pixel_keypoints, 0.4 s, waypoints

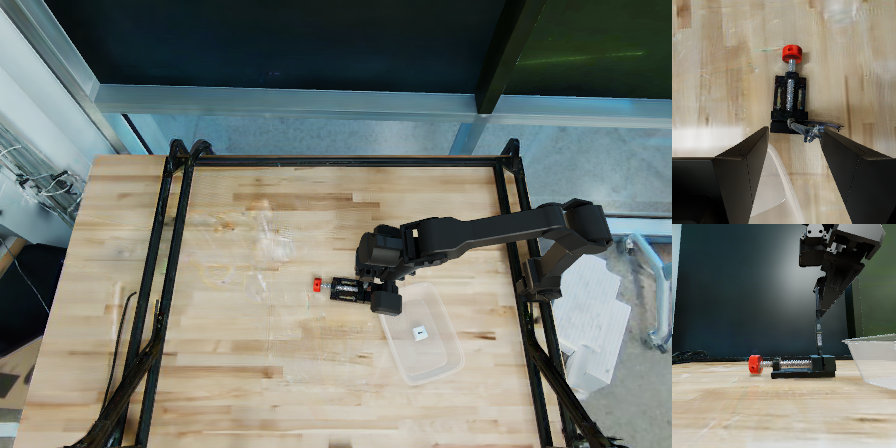R 80 119 956, -39 36 85, 7 -90 42, 46. Camera 1039, 0 -42 -91

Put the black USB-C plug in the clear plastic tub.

R559562519532598522532570512
